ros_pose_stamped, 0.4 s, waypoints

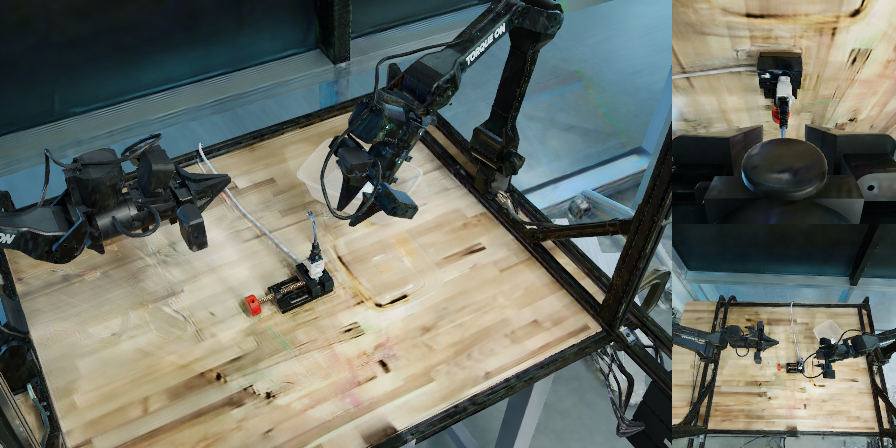R 354 55 156, 58 0 -81, -3 100 -2, 36. Camera 801 831 1034, -34 -62 -71, -88 48 0
pose: {position: {x: 0.3536, y: 0.0547, z: 0.1561}, orientation: {x: -0.015, y: 0.952, z: -0.003, w: 0.305}}
gripper: {position: 0.0357}

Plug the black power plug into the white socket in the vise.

pose: {position: {x: 0.3476, y: 0.0551, z: 0.1606}, orientation: {x: -0.015, y: 0.952, z: -0.003, w: 0.305}}
gripper: {position: 0.0360}
